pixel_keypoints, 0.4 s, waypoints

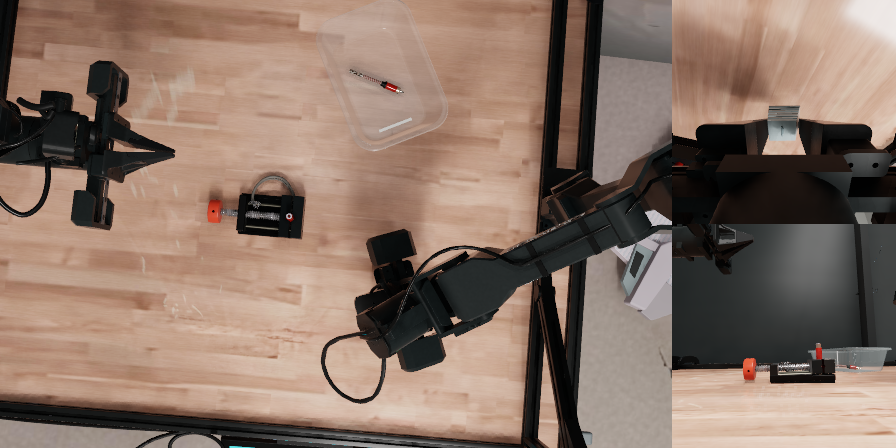R 73 114 994, -33 16 93, 27 96 -7, 30. Camera 1054, 0 -8 -100

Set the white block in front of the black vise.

R562528508527522507527544509
